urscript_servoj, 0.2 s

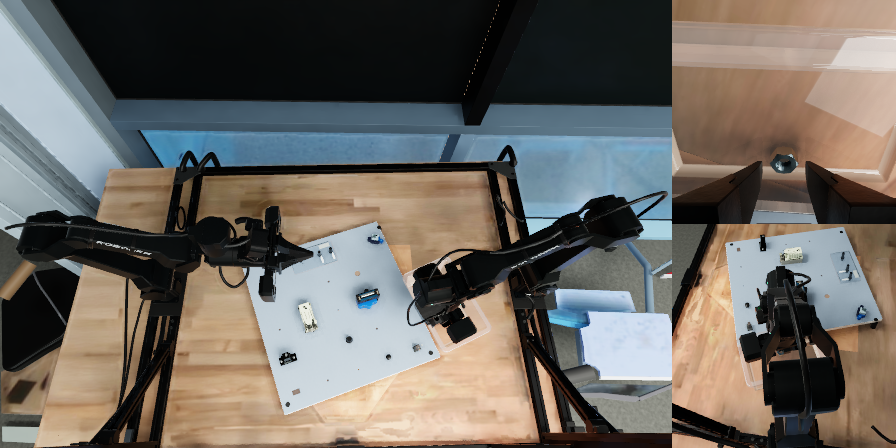R joints 14 83 39 -34 -2 -12, 242 64 25, 19 8 -98, -44 90 -1, 31. Camera 482 327 1047, 0 -44 -90, -100 1 0
servoj([0.2358, 1.4516, 0.6727, -0.5957, -0.0368, -0.2145])
rq_move(156)

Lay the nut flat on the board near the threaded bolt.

servoj([0.2371, 1.4723, 0.6530, -0.5568, -0.0357, -0.2148])
rq_move(162)
